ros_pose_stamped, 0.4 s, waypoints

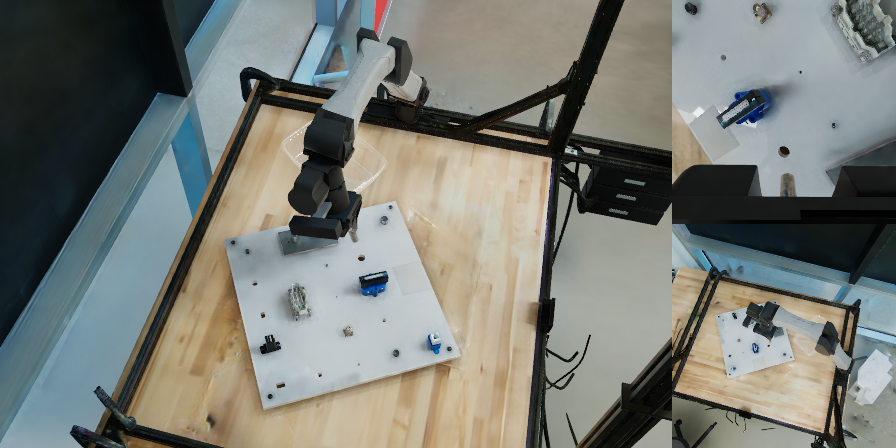R 425 -40 117, 19 25 -95, -7 -96 -26, 13. Camera 1203 130 1237, -56 -15 -81, -25 97 0
pose: {position: {x: 0.4254, y: -0.0396, z: 0.1173}, orientation: {x: -0.987, y: 0.045, z: -0.089, w: 0.129}}
gripper: {position: 0.0133}

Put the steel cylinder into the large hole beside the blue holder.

pose: {position: {x: 0.4344, y: -0.0313, z: 0.1014}, orientation: {x: -0.985, y: 0.034, z: -0.091, w: 0.144}}
gripper: {position: 0.0000}
